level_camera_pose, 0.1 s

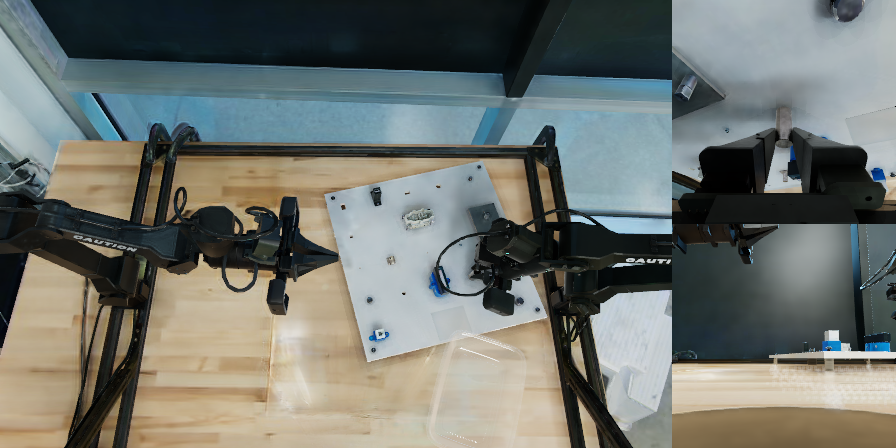R 296 983 343, -46 88 13, -23 2 -97, 16. Camera 1043, 0 91 42, 100 -1 0
R574746336454588513477502403016

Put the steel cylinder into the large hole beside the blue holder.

R574748336454588512478502403000
